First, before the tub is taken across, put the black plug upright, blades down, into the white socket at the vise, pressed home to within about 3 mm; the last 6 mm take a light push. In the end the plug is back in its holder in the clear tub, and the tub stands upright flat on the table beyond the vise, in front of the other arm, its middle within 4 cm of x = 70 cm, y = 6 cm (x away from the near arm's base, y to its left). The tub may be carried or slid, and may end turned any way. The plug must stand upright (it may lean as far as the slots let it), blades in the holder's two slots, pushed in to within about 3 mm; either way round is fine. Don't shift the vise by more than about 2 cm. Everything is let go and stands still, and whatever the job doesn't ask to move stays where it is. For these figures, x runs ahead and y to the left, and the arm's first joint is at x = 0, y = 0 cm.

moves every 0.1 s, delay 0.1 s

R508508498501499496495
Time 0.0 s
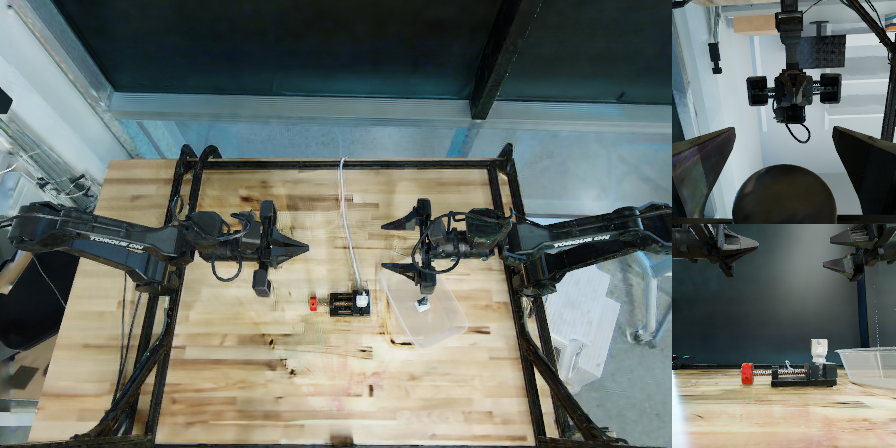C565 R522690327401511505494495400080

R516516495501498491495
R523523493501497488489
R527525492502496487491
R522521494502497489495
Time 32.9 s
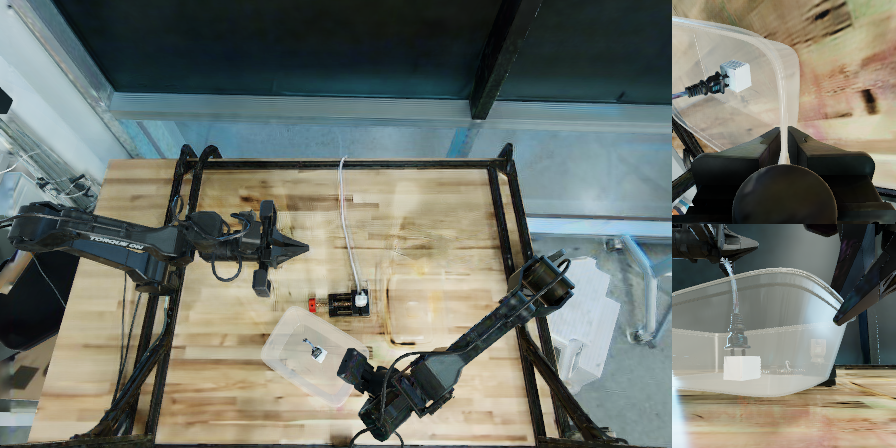C565 R506738269443581515570557458005

R473500514500498500495
R467500518500497500495
R478500511
R478500511
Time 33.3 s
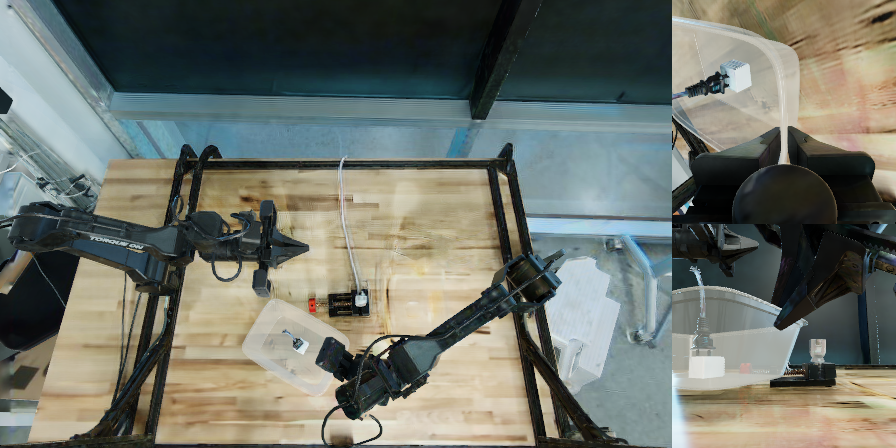C565 R496738274443581513572557460005

R473499515500499501495
R468499520
R479500513
R479501513
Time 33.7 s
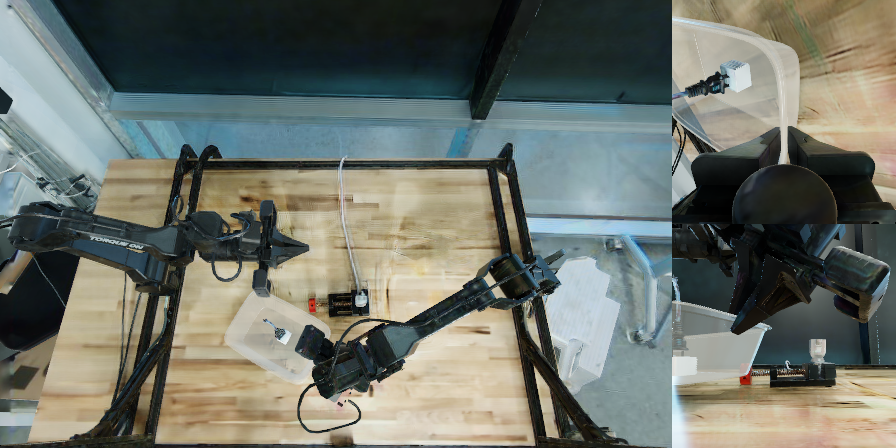C565 R486738281442581512572557460005

R475502517
R470502522
R472502524501501500495
R476502522501502500495
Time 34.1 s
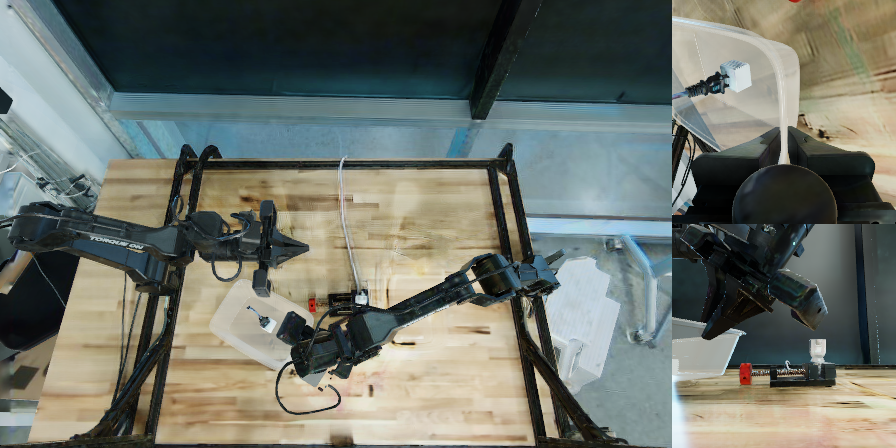C565 R476739288442581512572557460005

R482501517
R486502515500502500495
R488501513
R489501512500502500495
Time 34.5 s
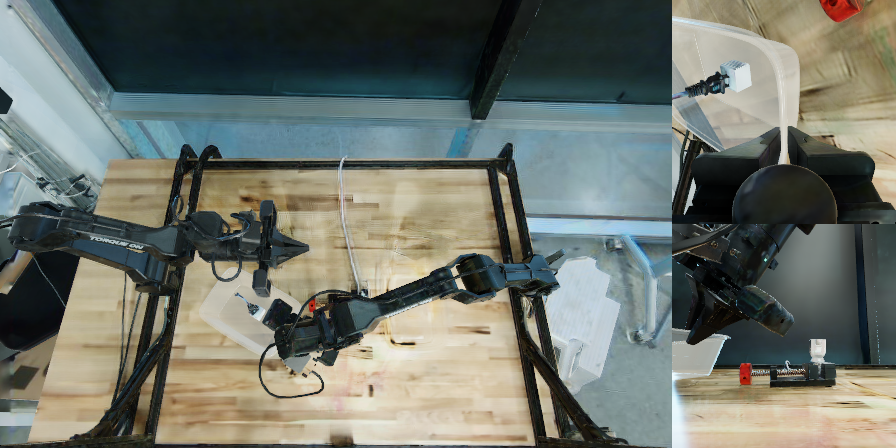C565 R469740295443581514571557458005

R494501507
R496503504
R496505504
R496506504
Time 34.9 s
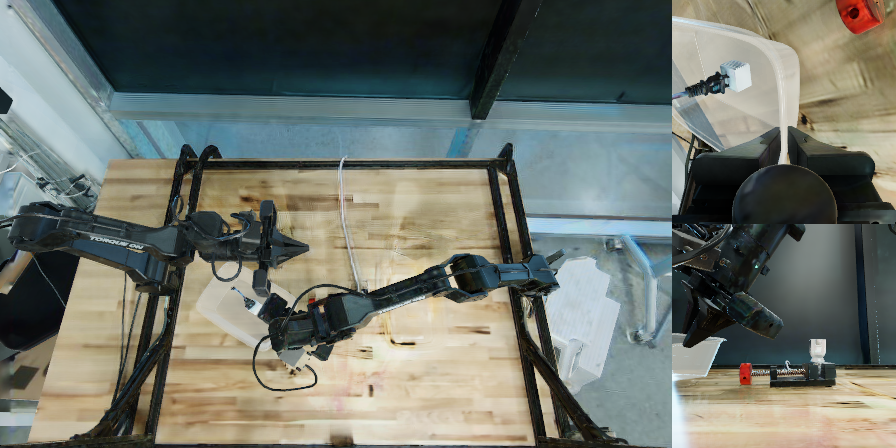C565 R467741298443581515570557458005

R497505503
R498505502
R499506500
R499506500
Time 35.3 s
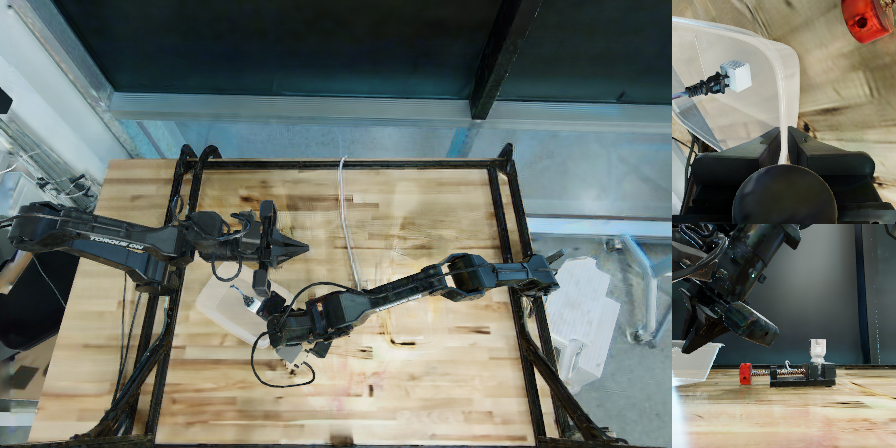C565 R466743299443581515570557457005

R499504500
R500503500
hold
hold
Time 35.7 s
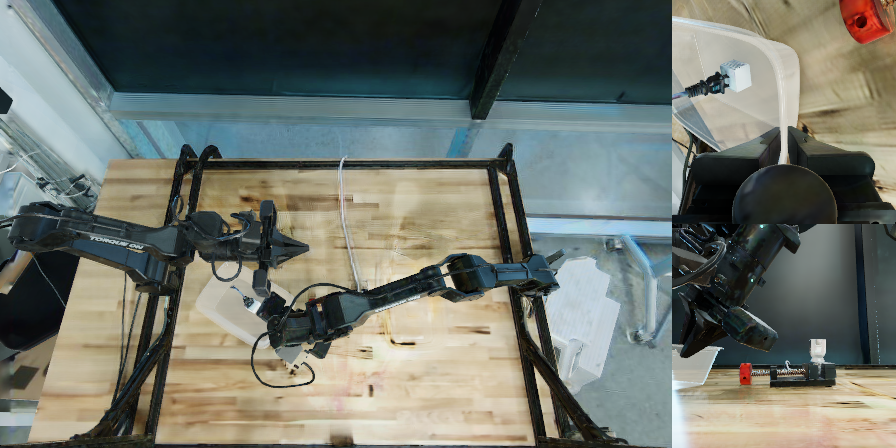C565 R465744299443581515570557457005

hold
R501501501500500500519
R501501500500500500519
R500500499500500500515
R499497499
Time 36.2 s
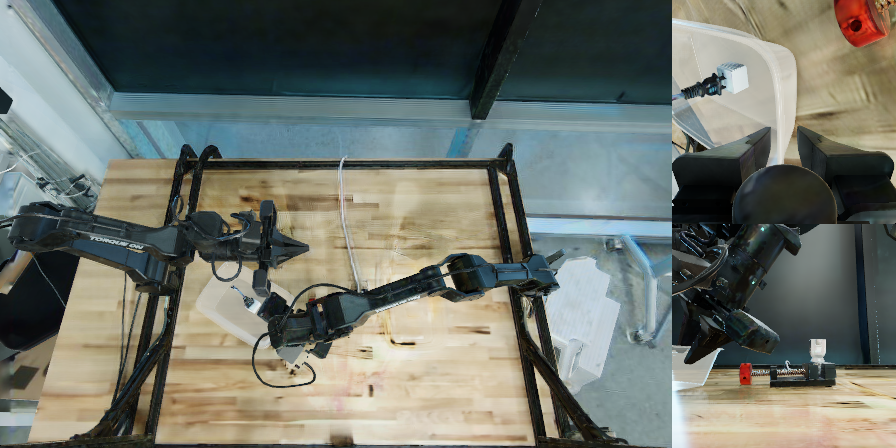C565 R466744299443581515570557457022

hold
hold
hold
R504493499
R508485497
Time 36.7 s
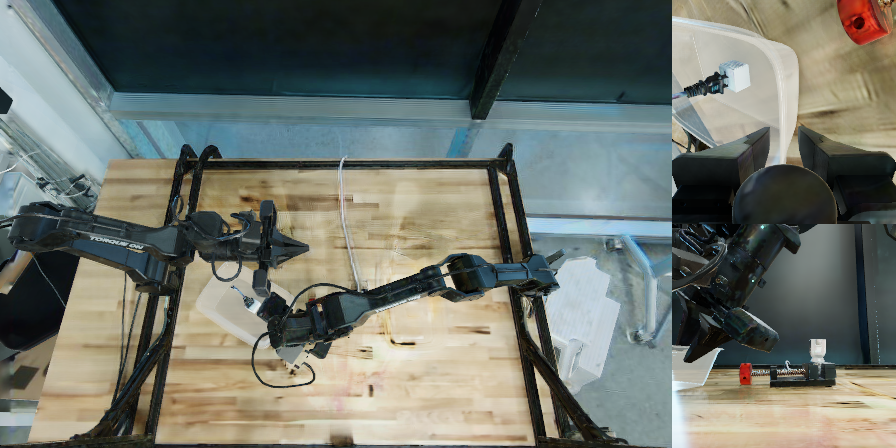C565 R466744299443581515570557457023

R514478495500500500505
R518475494499500500505
R520475493
R520476492
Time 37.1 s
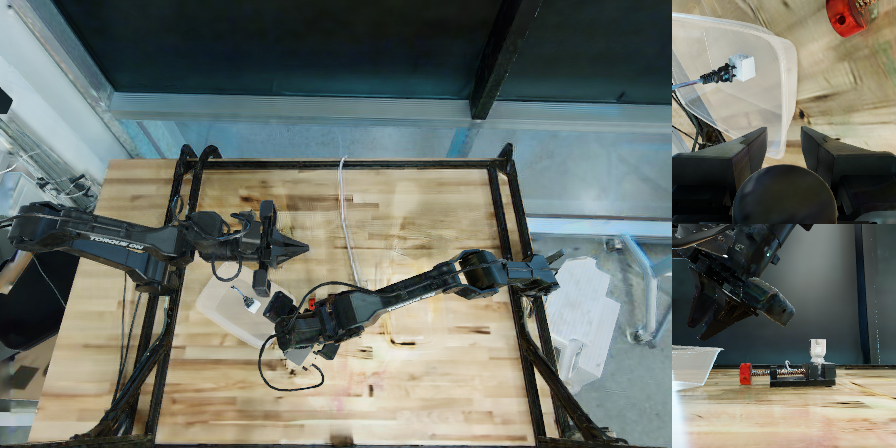C565 R471735297443581514570557458027

R512487495
R504495498
hold
hold
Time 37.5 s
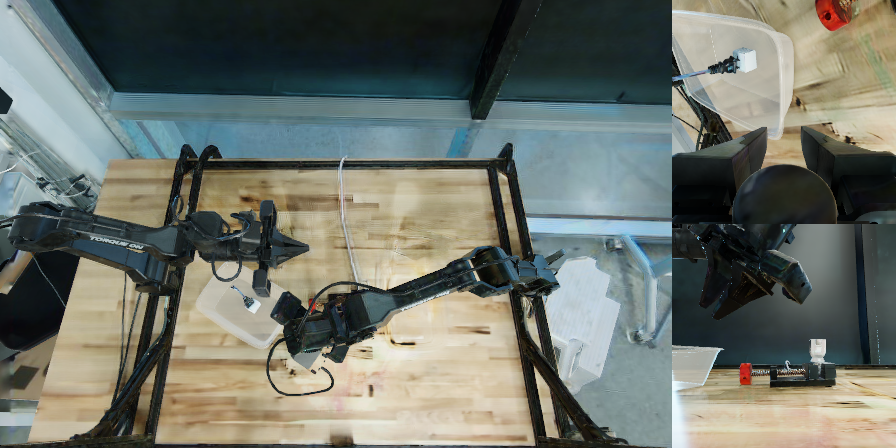C565 R475730295443581514570557457027

hold
hold
hold
hold
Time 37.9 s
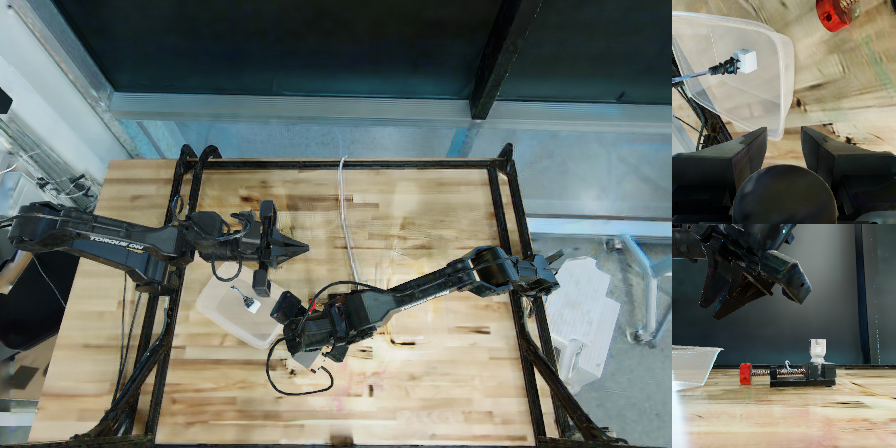C565 R475730295443581514570557457027

hold
hold
hold
hold
